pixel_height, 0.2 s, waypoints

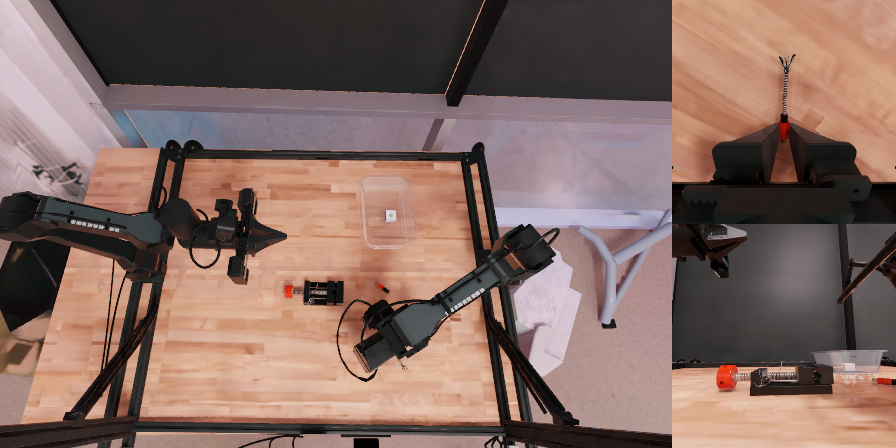R 173 981 129, 0 100 1, -85 1 -52, 10. Camera 1017, 4 91 41, 100 -5 0

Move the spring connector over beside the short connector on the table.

R387318036500473499490
